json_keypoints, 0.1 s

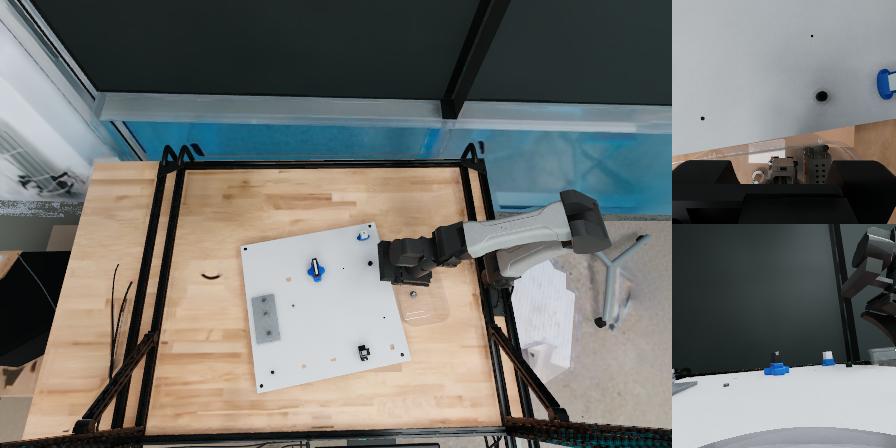R 226 5 48, 31 1 -95, 2 -100 0, 30. Camera 451 302 1063, -2 -41 -91, -100 1 2
{"arm": {"points": [188.5, 4.2, 162.5, 225.2, 30.2, 48.5, 226.0, -19.8, 48.3]}}

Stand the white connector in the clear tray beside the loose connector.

{"arm": {"points": [193.7, 4.1, 157.0, 234.1, 27.4, 44.6, 235.4, -12.0, 43.9]}}
